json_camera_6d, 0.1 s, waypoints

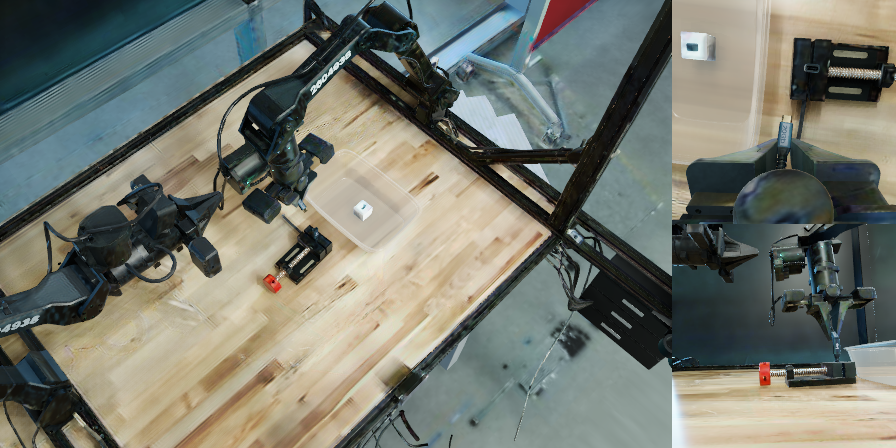R -72 -44 1232, 12 53 84, -62 70 -35, 10. Camera 1125, 0 -51 -86
{"arm": {"position": [-0.072, -0.044, 1.232], "rotation": [0.774, 0.481, -0.413, -0.622, 0.701, -0.348], "gripper": 0.010}}

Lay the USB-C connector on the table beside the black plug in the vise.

{"arm": {"position": [-0.103, -0.019, 1.259], "rotation": [0.718, 0.283, -0.636, -0.599, 0.716, -0.358], "gripper": 0.000}}
